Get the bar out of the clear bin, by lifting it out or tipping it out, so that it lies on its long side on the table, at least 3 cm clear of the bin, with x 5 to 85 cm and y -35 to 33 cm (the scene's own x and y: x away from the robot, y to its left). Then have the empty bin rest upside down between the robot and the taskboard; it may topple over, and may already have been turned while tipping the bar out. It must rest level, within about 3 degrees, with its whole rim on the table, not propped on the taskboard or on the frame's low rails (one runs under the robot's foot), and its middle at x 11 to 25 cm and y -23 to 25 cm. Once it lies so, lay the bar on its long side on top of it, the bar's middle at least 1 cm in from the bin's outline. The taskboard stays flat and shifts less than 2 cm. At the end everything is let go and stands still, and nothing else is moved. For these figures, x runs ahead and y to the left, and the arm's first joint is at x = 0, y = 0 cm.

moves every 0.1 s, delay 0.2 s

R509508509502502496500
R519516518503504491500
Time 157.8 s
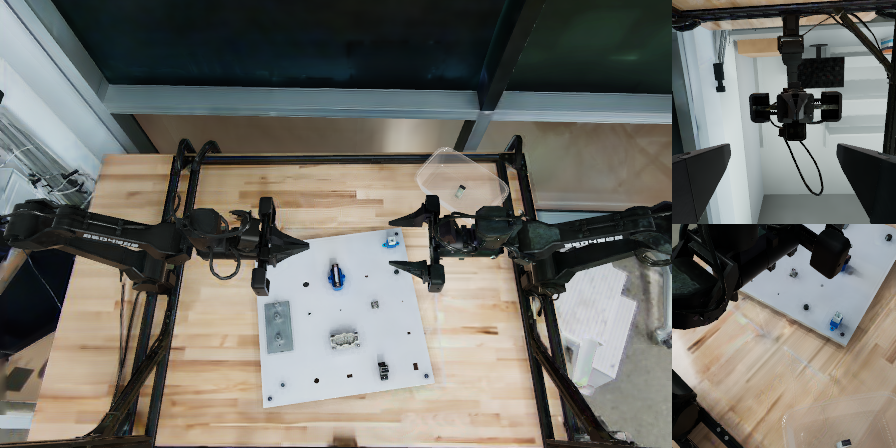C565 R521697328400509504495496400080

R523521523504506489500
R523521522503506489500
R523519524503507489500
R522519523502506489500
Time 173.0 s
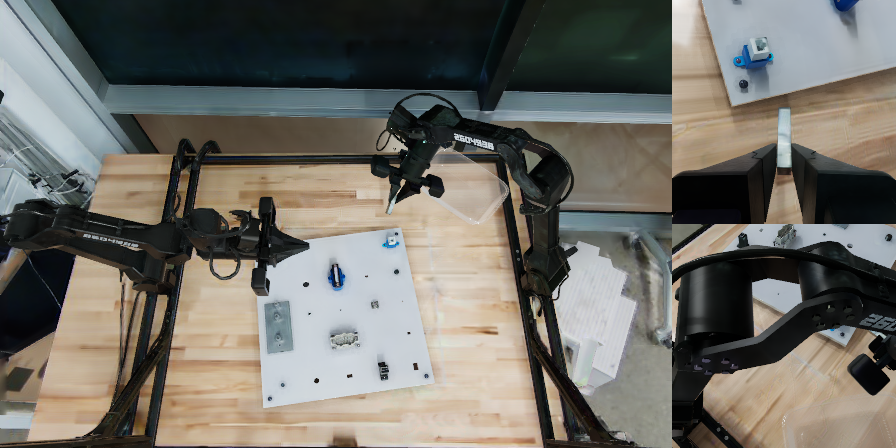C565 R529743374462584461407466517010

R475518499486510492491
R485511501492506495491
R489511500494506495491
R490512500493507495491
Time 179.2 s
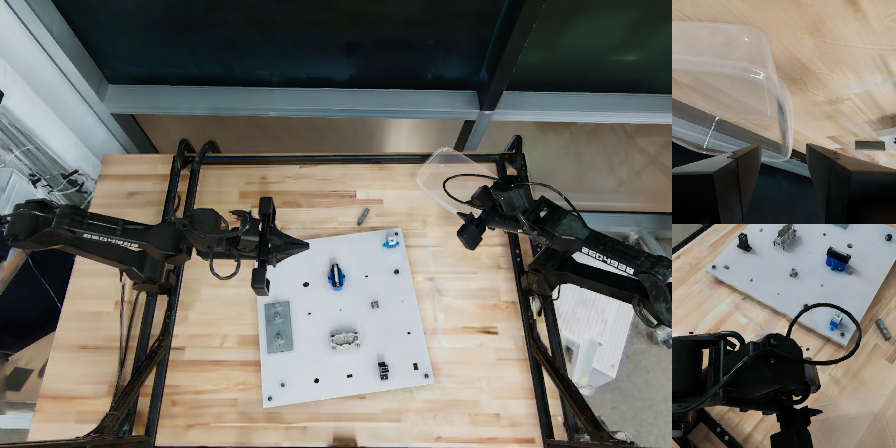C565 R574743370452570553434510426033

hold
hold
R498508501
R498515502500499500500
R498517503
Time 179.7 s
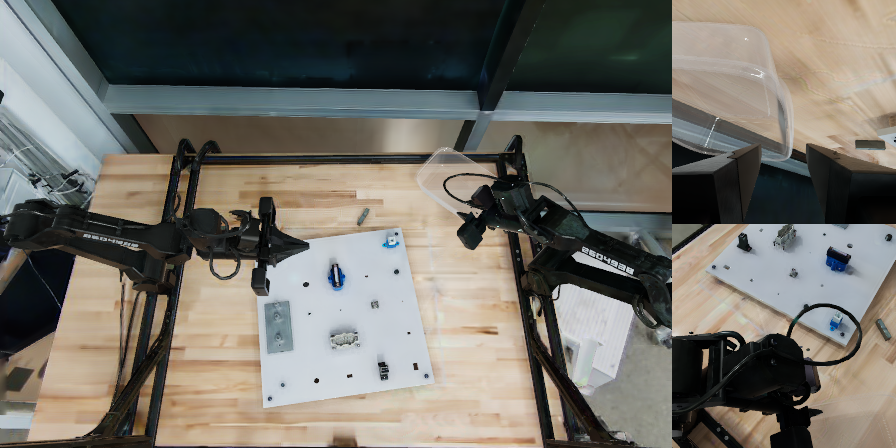C565 R573743370452570552434510426033

R499514502
R498511501500499500500
R499509501
R499506501
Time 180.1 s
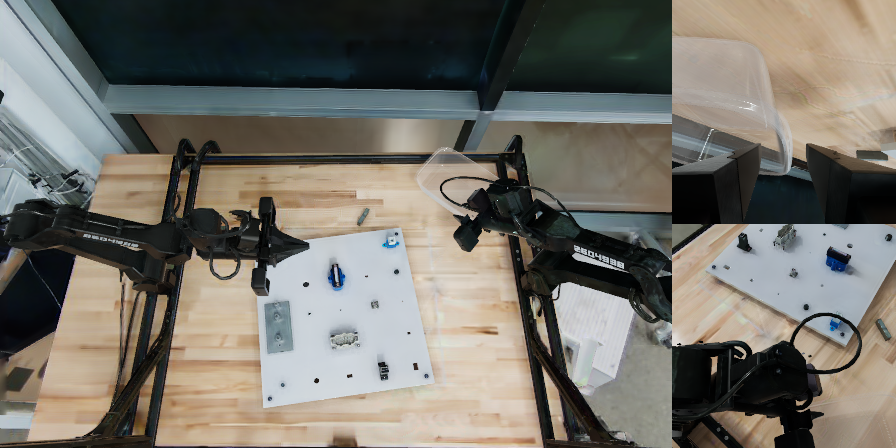C565 R573749371451570552434509425033

R500506500
R500506500
R500506500
R500506500
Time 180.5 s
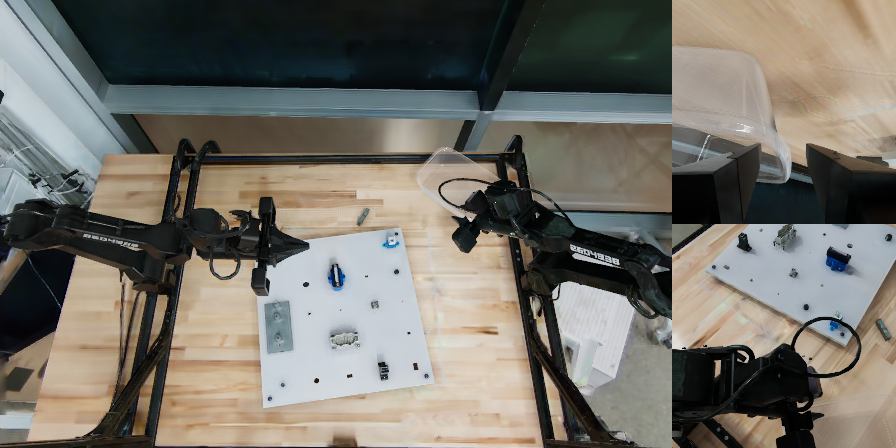C565 R572751371451570552435509425033

R500504500
hold
hold
hold
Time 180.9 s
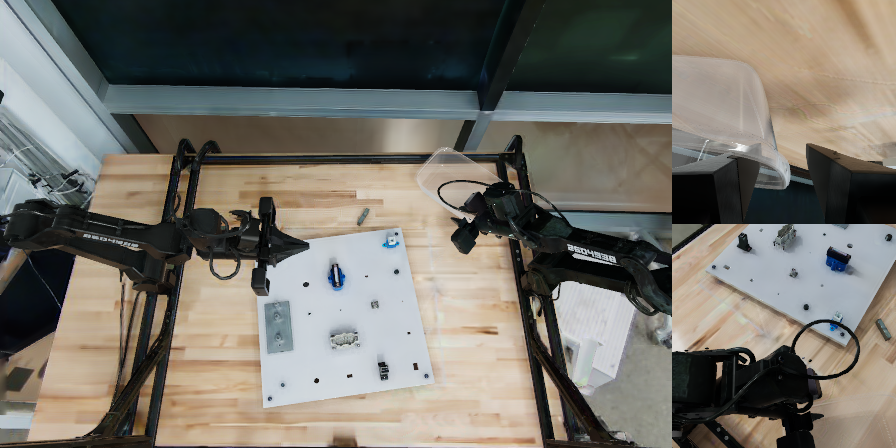C565 R572753371451570552435509425033

R501501500501500500467
R501501500500500500467
R500500500500500500479
R500500499500500500489
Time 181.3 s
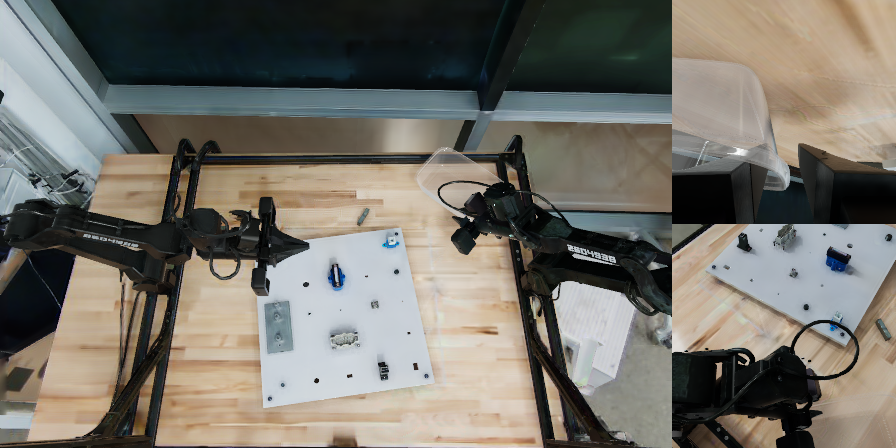C565 R572753371451570552435510425016

R500501499500500500490
R500501499500500500490
R502486496493501500490
R504471492486501500490
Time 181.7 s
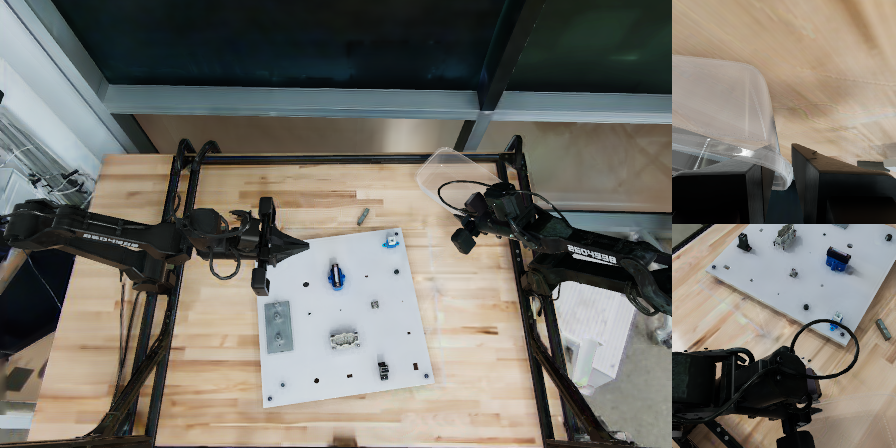C565 R572753371451570552435510425011

R502457483483500502491
R500454474482498503493
R497454466482495504494
R496453463484493505495
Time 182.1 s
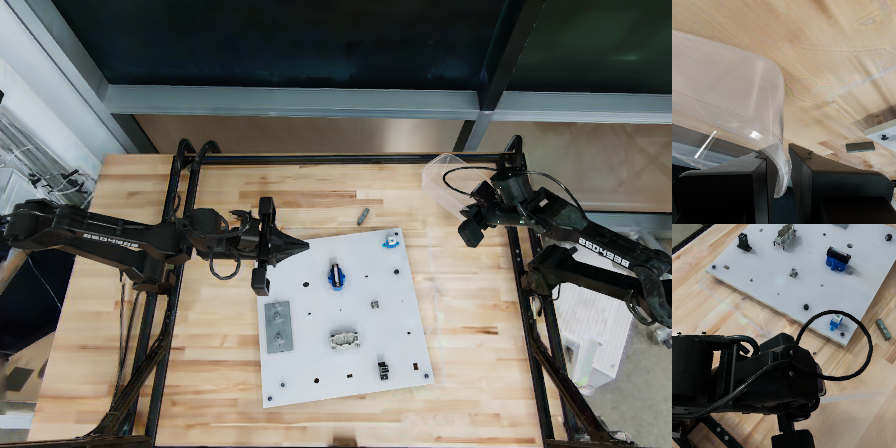C565 R573741367450578539434495425006

R494458458485491505495
R493460457485489505495
R493466457485488503495
R493470458485487502495
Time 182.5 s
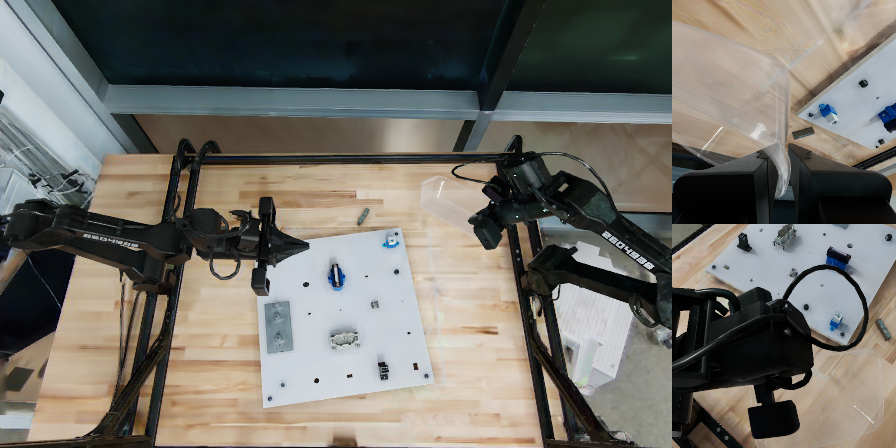C565 R571724351443581514442473423005

R494477461485487501496
R494479465486488500495
R496486477492491500496
R496489477491491499496
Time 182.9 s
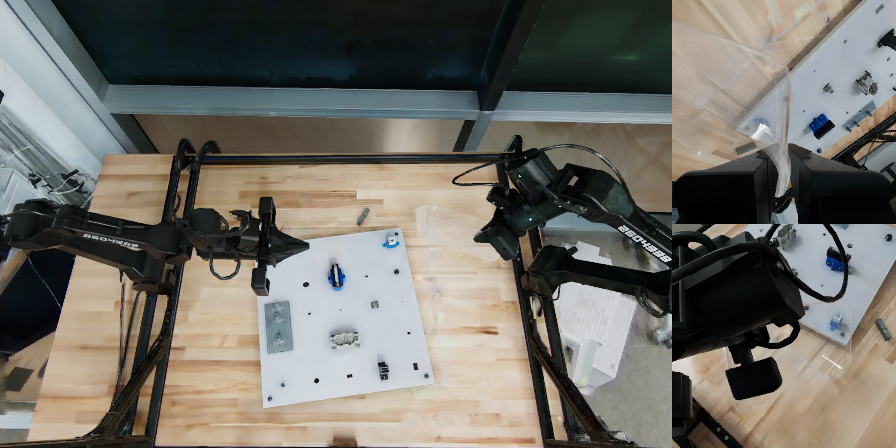C565 R569712335440579488457455422005

R496488471488489497495
R495487466486487496496
R495489468486487495495
R495491469486487494496
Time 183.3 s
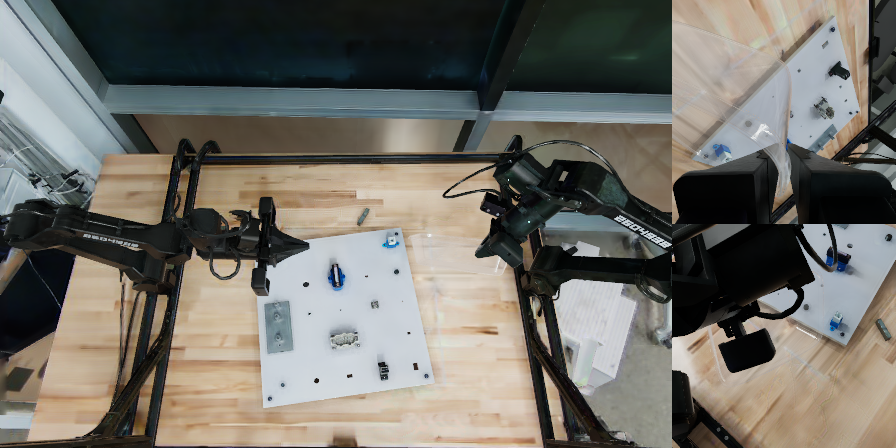C565 R567708324447578466466444425005

R495493469486488493496
R496495471486489491496
R496497472486490490496
R496498473486491489496
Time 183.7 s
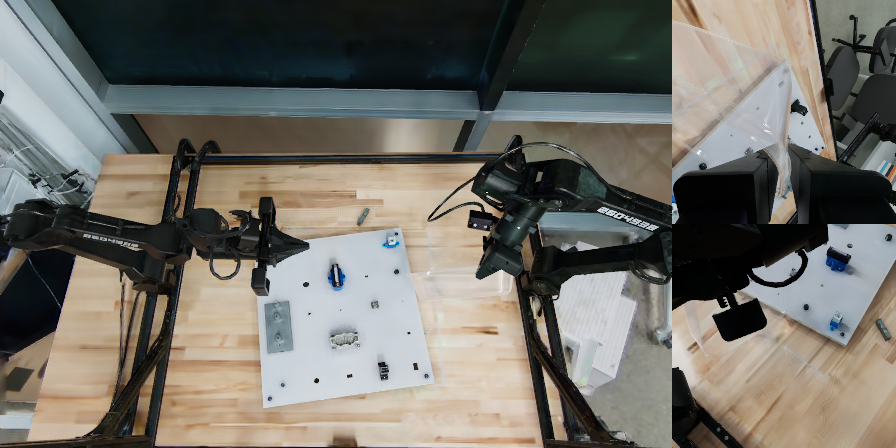C565 R565705311462573443471432432005

R496500474487491488496
R497502476488492487496
R496504477488493486496
R496505478489494486496
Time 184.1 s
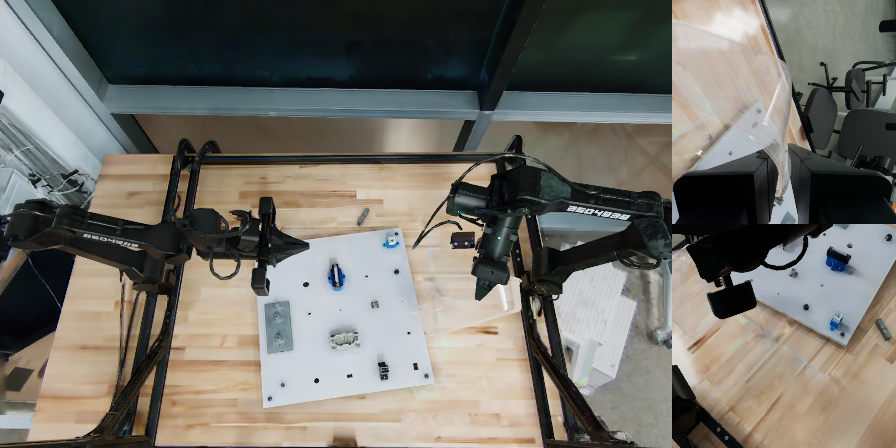C565 R564705301482565426466426442005

R497507479489495485496
R497509480490496484495
R497510481491497483496
R497511483491498482496
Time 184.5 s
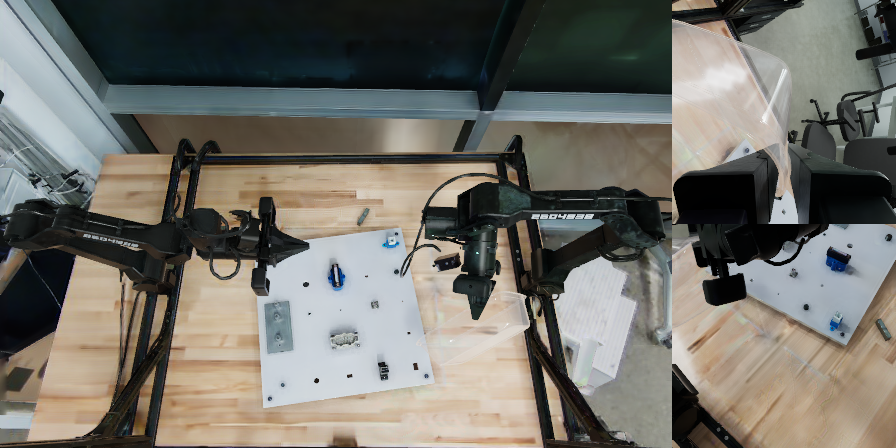C565 R562707292501554416455425451005

R498512484491498482496
R498514485492499482496
R498515486493500482496
R498516487494500482496
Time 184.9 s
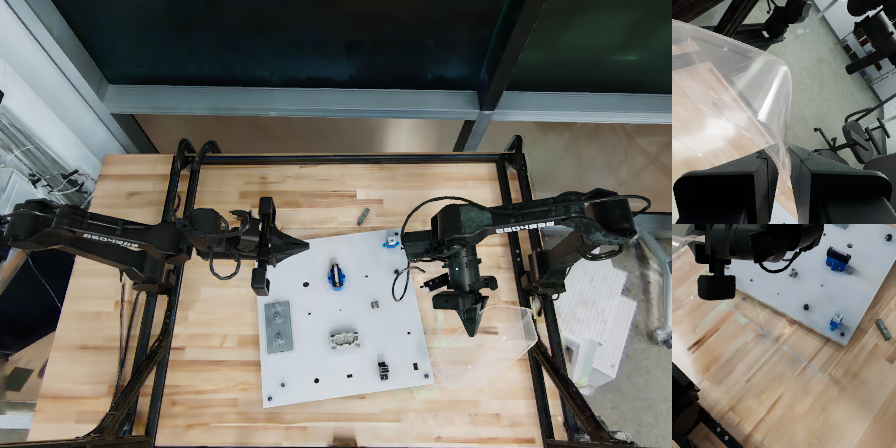C565 R561712285515541410438434459005

R498518488494501481496
R498519489495501482496
R499518491496502483496
R499513494498501489496
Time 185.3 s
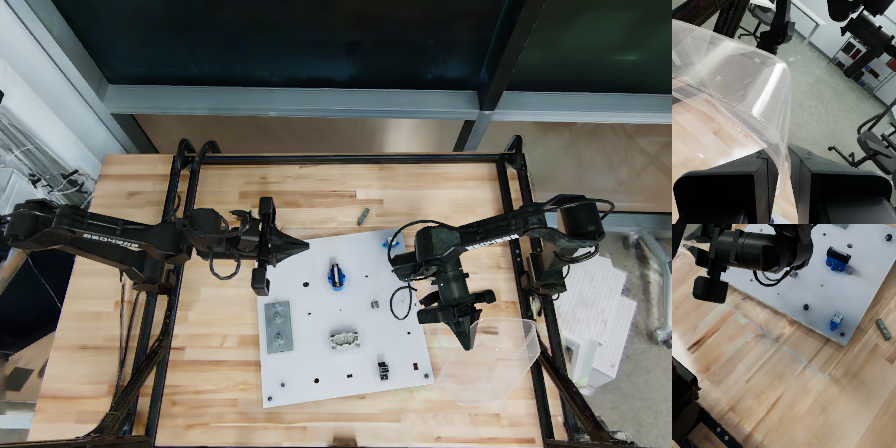C565 R561719280523528407422449465005

R500511497499501492496
R499510497499501494496
R500510497499501495496
R500507498499500496496
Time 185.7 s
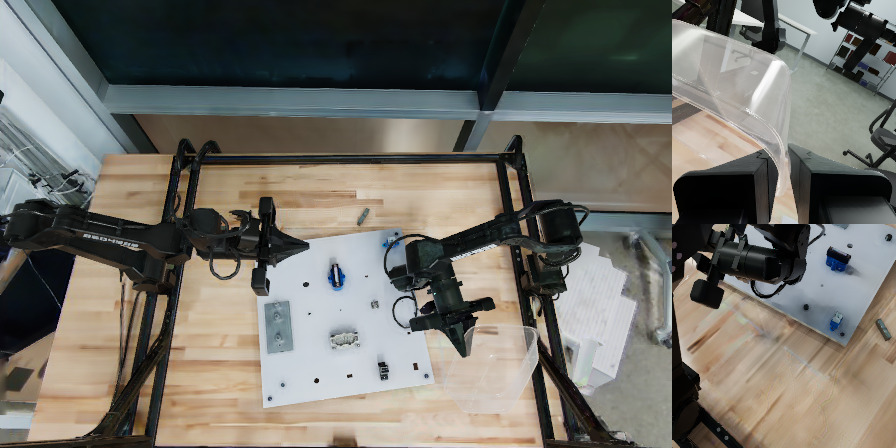C565 R560724278525522406413462468005

R500506499499500497496
R500506499499500497496
R499506499500500498496
R500505499500500498496
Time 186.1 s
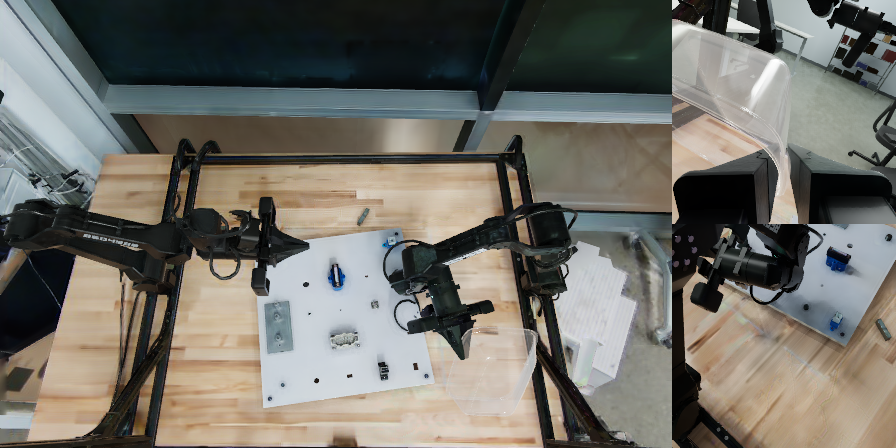C565 R560727277525519405411467470005

R500504499500500498496
R501503499
hold
hold
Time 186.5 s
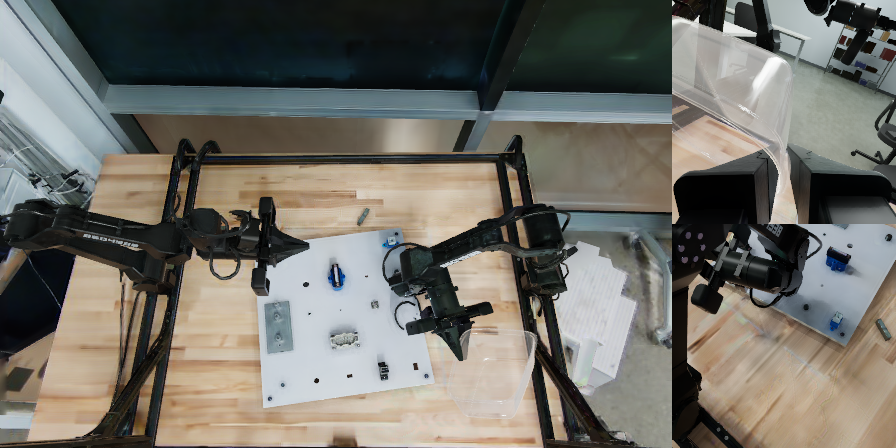C565 R560729277525517405409470470005

hold
R500500500500500501518
R500500500500500500518
R500500500500500500514
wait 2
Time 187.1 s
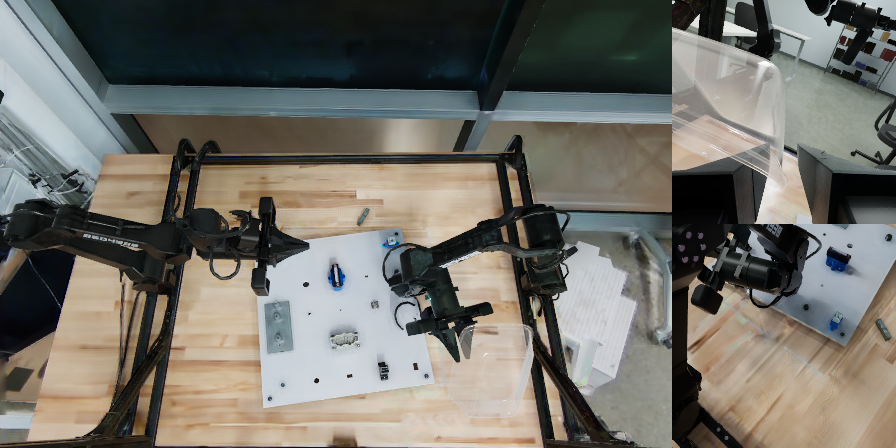C565 R560729276525517405409470470020

hold
hold
R497504503504504499500
R495508507508509497500
R494511510511513495500
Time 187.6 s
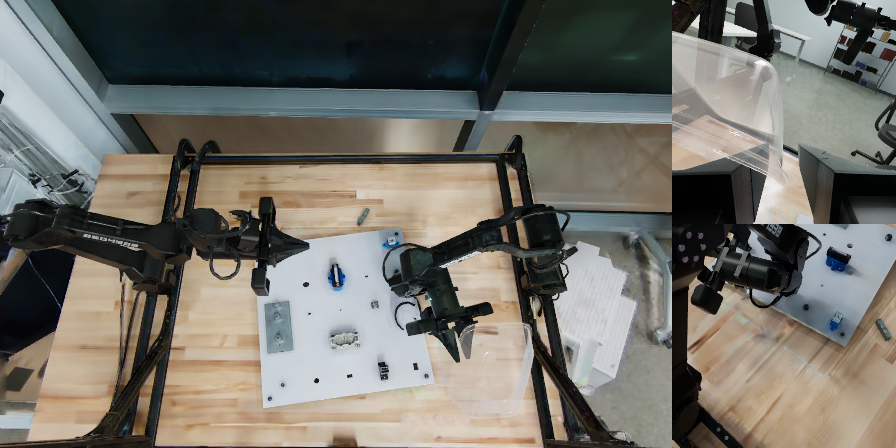C565 R560729277525518405409471471021

R494512511512513494500
R495512513513514494511
R495512514513514494511
R496513515513514493514
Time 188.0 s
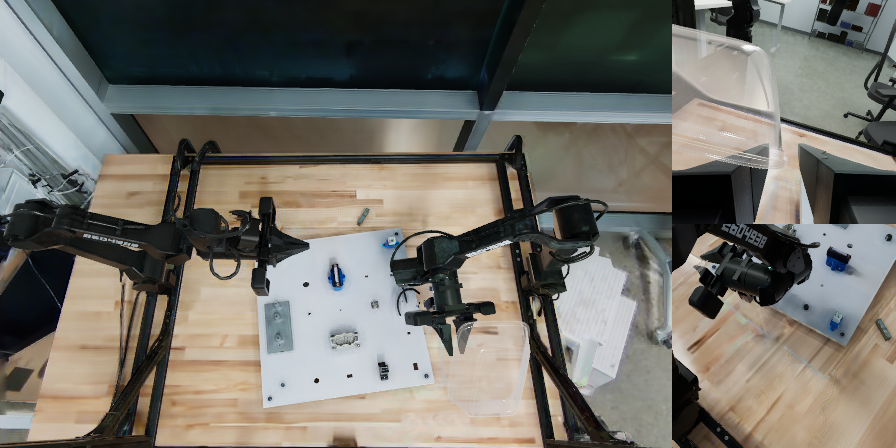C565 R558734280511532406403481482023

R497512516513514492508
R499512517513514491511
R500512518513514491508
R501511520514513491505
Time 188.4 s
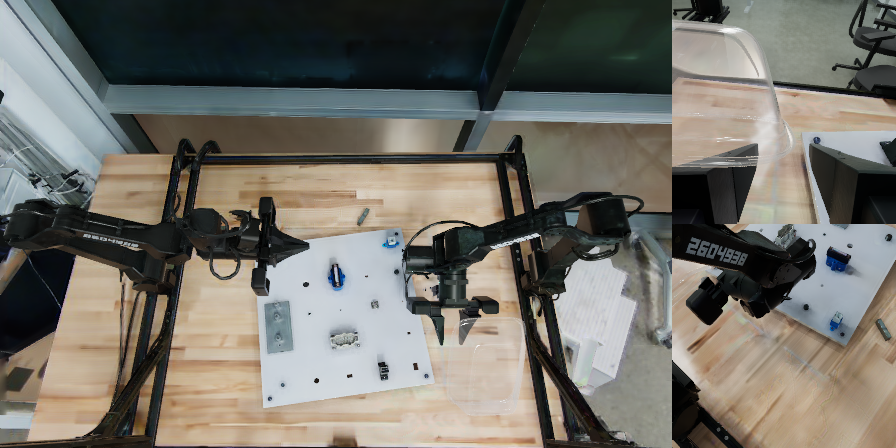C565 R557739286497549413400492499039

R502510522514512491500
R504510525514512490500
R505509527514511490500
R506507532514509490500
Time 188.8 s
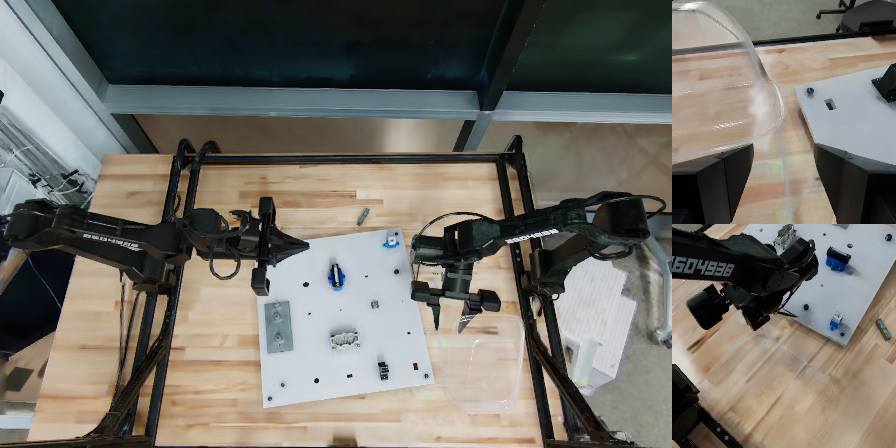C565 R557743295490565425401503516045

R508505536515508490500
R505502524510505494500
R506497523508502495500
R506492527508500495500
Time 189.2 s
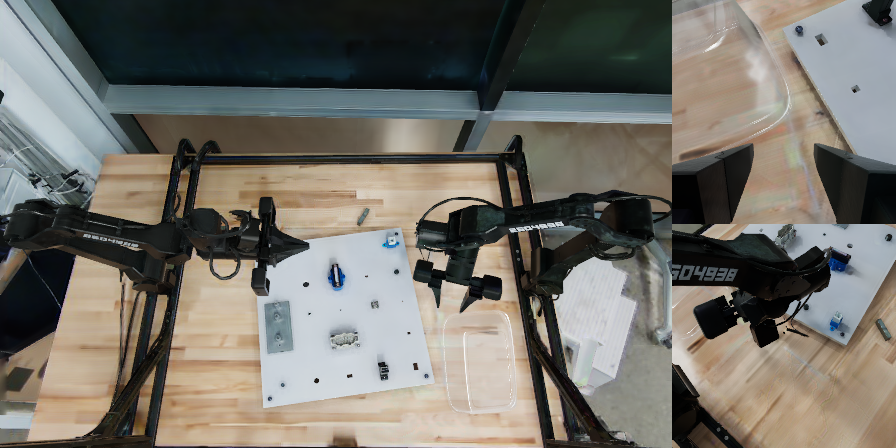C565 R560745307492580440405511529045

R507491528508500495500
R504495517505500497500
R504485520504497498500
R507475530506494498500
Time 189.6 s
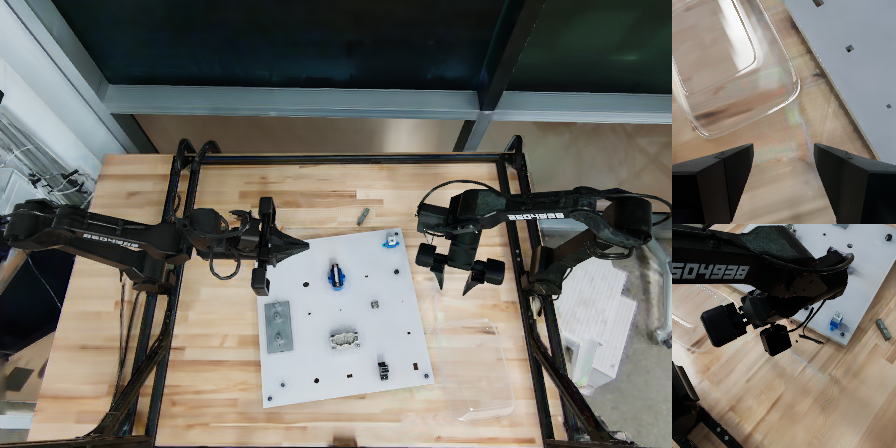C565 R562743317496586449406514531045

R506481522504496499500
R503494507
hold
hold
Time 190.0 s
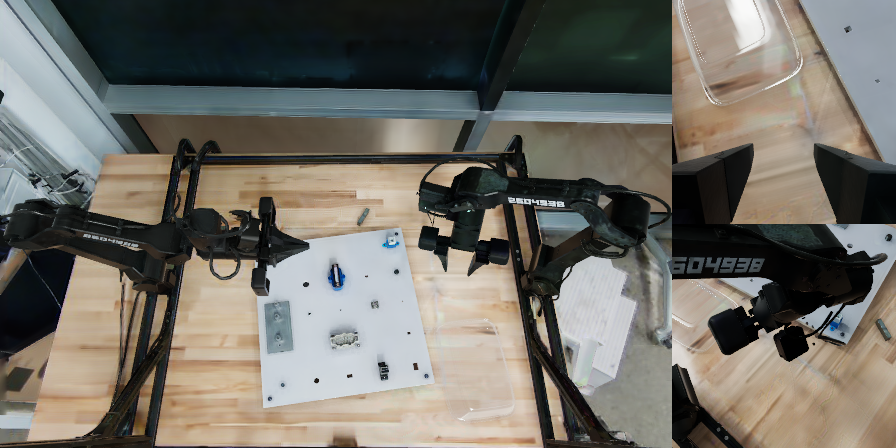C565 R564736325500588453405514527045

hold
R489501510503501499500
R477502520506502499500
R474501523506503499500
R474502523505504499500
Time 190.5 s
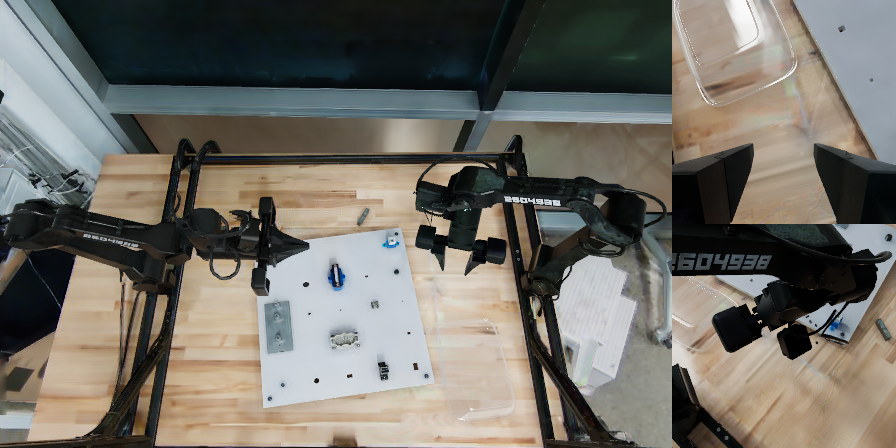C565 R561736327500589455405515528045

R473502524505504499500
R473503524506503500500
R473503524506503500500
R473504525505504500500
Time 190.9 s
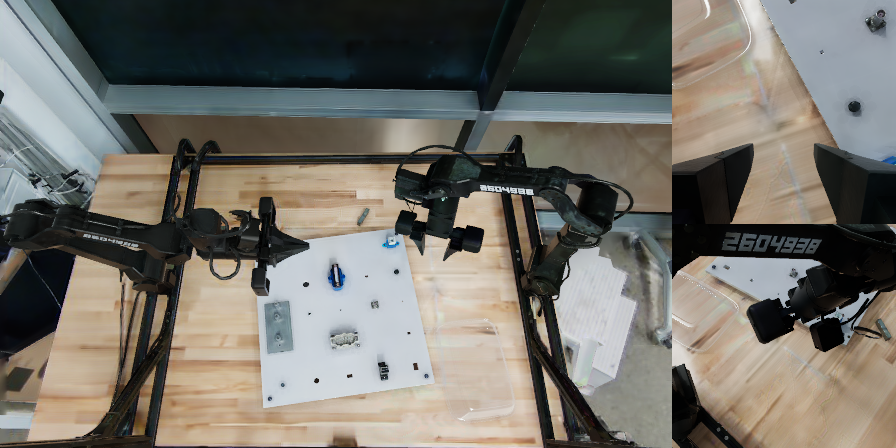C565 R550738336500592462407514533045

R474504524505504499500
R474505524505503499500
R473505525506503499500
R474505524506504499500
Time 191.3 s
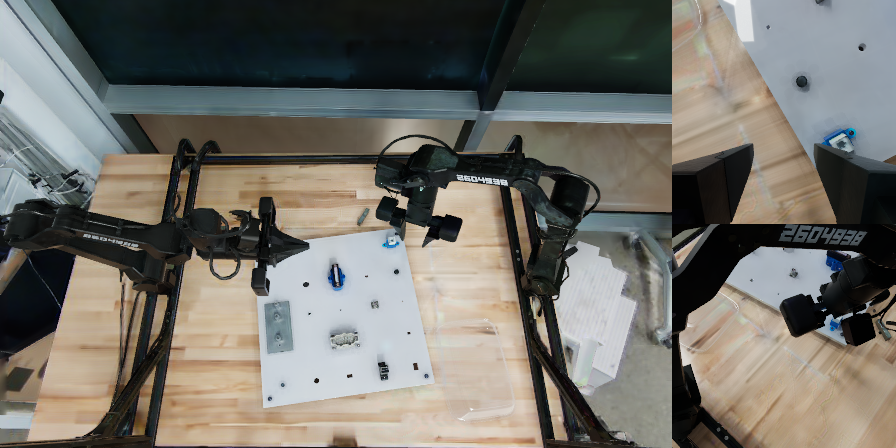C565 R539740346499595469408511538045

R474506524506504499500
R474508524505503499500
R474508525506503499500
R476511524506503499500
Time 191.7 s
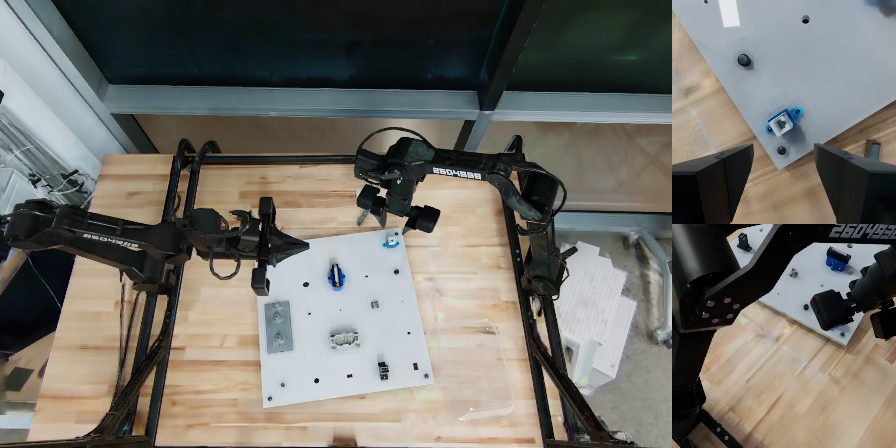C565 R528743355498597477410509543045

R476514524507504499500
R477514523507504499500
R481518519507503499500
R485520514506502500500
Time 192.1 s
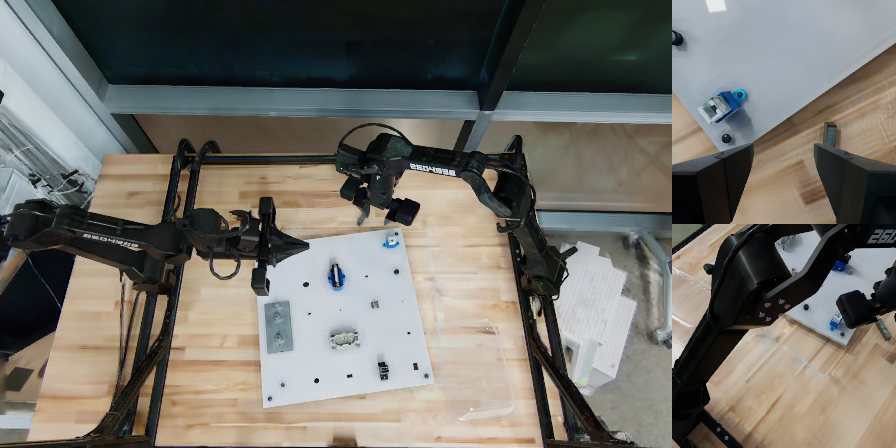C565 R519748365500599485412507548045

R489519511505502500500
R492514509505502500500
R494510507504502499500
R497509504503501499500
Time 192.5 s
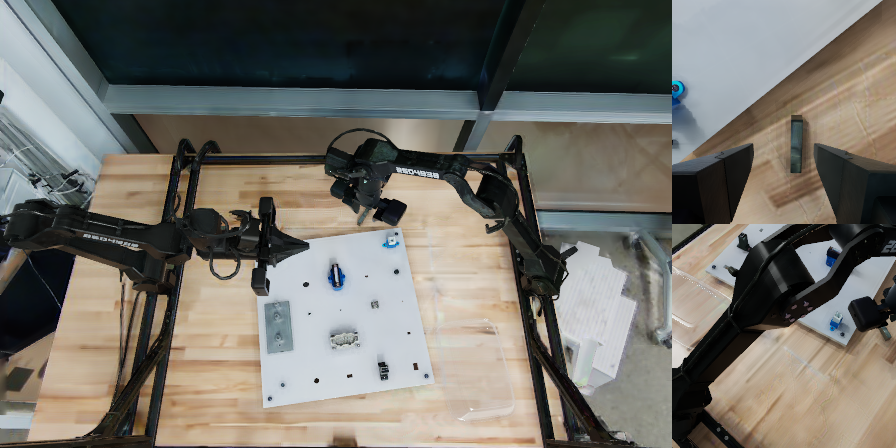C565 R514755370500600493414503551045

R498509503
R499509501502501500500
R499507502
R500506501
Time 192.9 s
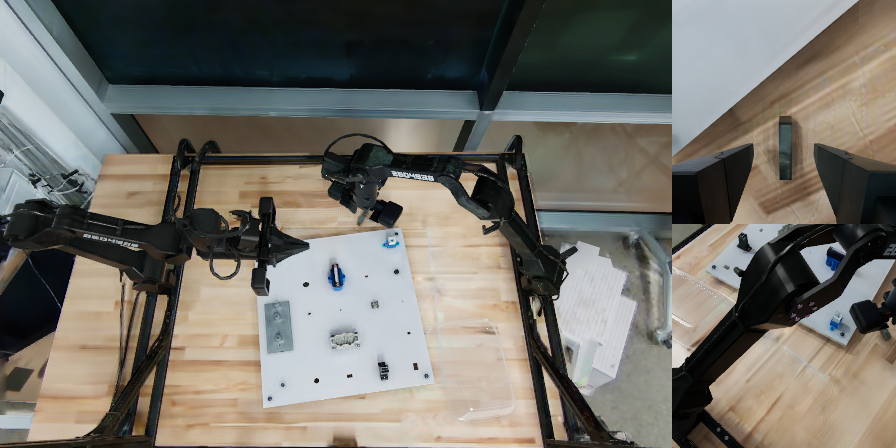C565 R512759371500600497415502552045

R499505501501500500500
R500507501502500500500
R500506501
R500503500
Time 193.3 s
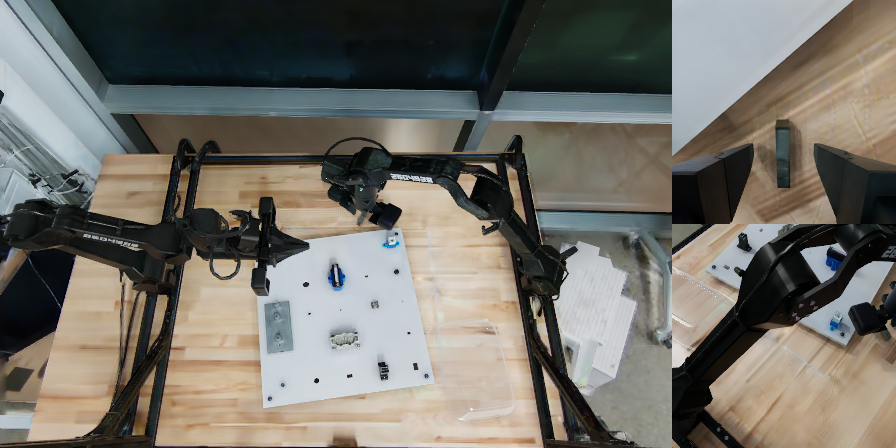C565 R512762372500600498415501553045

hold
hold
hold
R499499500500500500460
R499499500500501500460
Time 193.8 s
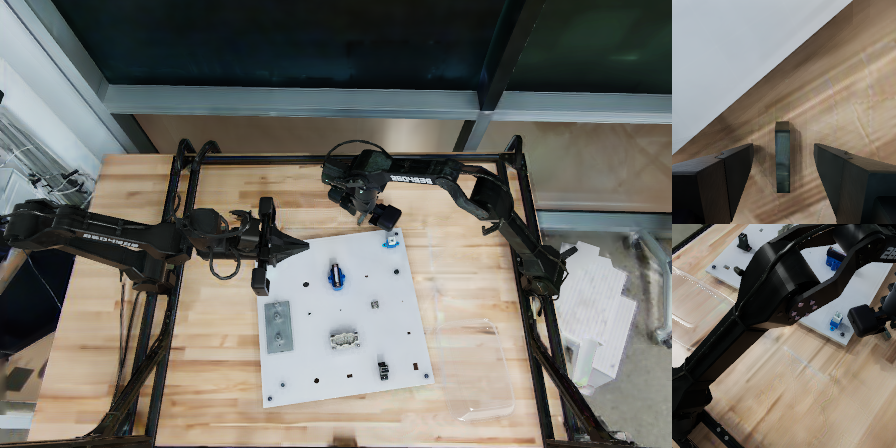C565 R512763372500600499415500552045

R500500501500501500467
R501501500500500500487
R501501500500500499491
R501501500500500499491
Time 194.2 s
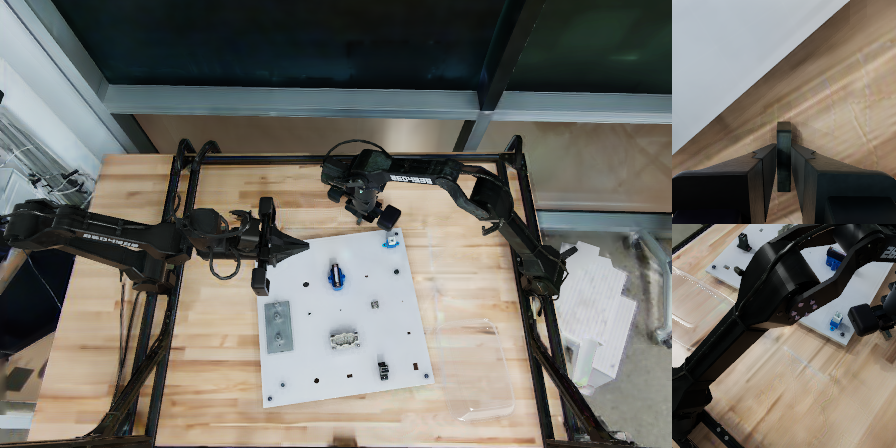C565 R512762372500600500415500553010

R499500500500500500491
R502480494500501500491
R505460489500503500491
R511454475
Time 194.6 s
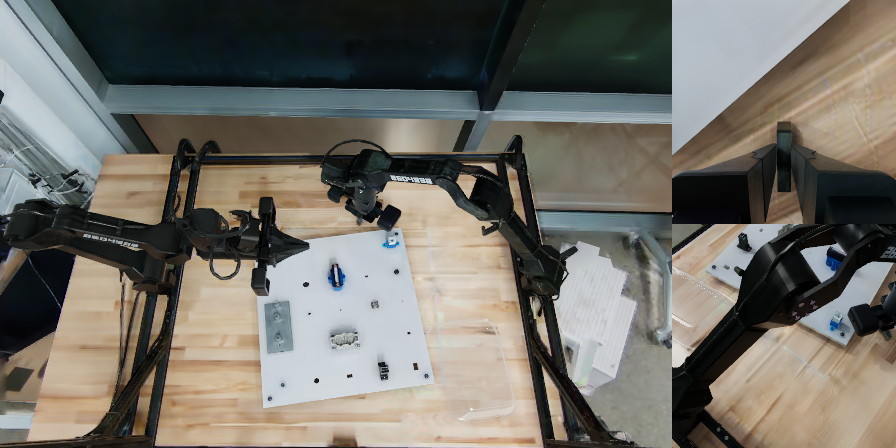C565 R512762372500600500415500553010

R516460463500500501491
R518475461500497501491
R517484465500496501491
R517490468500497500491
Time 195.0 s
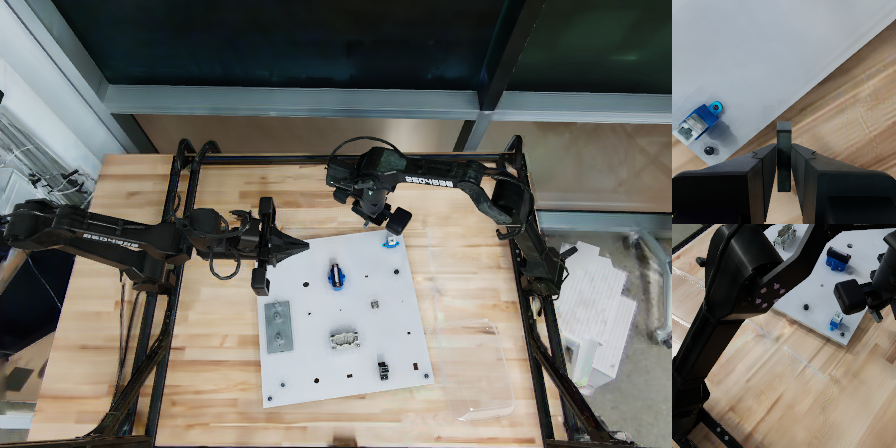C565 R517746361500600500416500554010

R510493479
R511494478500497501491
R515495473500496501491
R517494467500494501491
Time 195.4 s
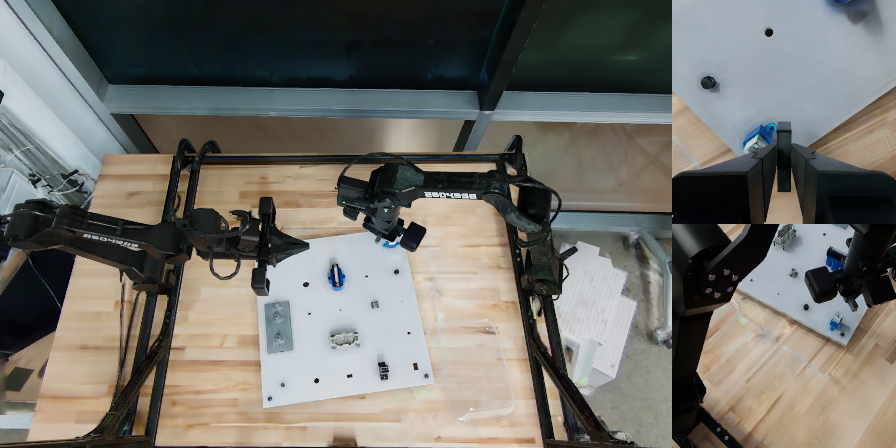C565 R522742350499600500414500551010

R511496478500496500491
R512497479500496500491
R516497474500495500491
R519497468500493500491
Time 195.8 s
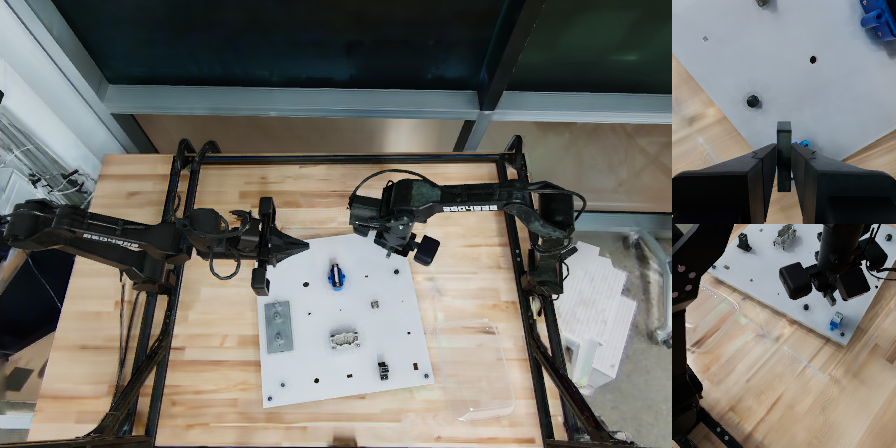C565 R528740340499600500411499545010

R513498478500495500491
R513499478500495501491
R516499474499494501491
R519498468499492500491
